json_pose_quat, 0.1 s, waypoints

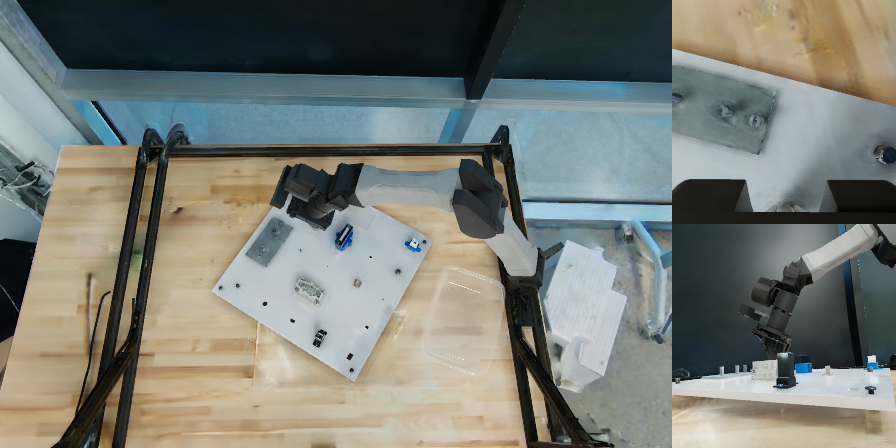R 480 -146 47, 41 -14 -90, -30 -96 1, 13. Camera 453 292 1071, -2 -39 -92, -100 1 1
{"arm": {"position": [0.480, -0.146, 0.047], "rotation": [0.039, 0.964, -0.145, 0.221], "gripper": 0.013}}

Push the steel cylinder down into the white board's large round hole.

{"arm": {"position": [0.482, -0.146, 0.051], "rotation": [0.041, 0.964, -0.148, 0.218], "gripper": 0.034}}
